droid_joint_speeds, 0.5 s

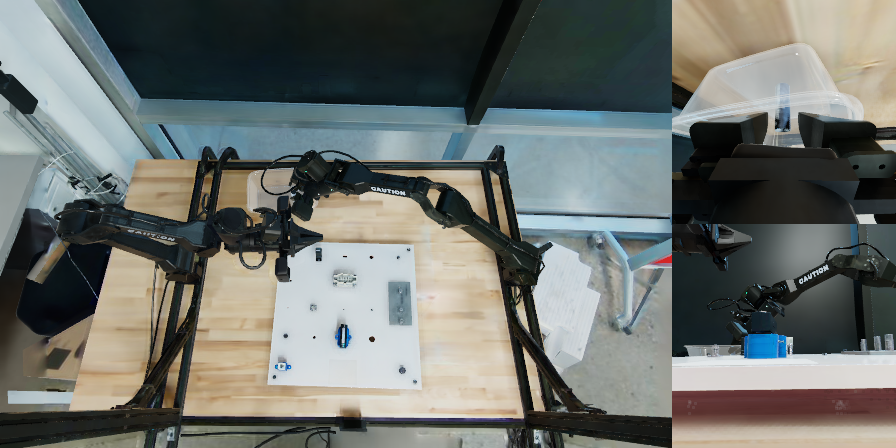R joints -23 154 133 -26 -5 -4, 623 -252 45, 67 -20 -71, 29 96 1, 31. Camera 500 314 1046, 0 -42 -91, -100 1 0

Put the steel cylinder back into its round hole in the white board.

[0.00, 0.01, -0.02, 0.02, 0.00, 0.00, 0.72]
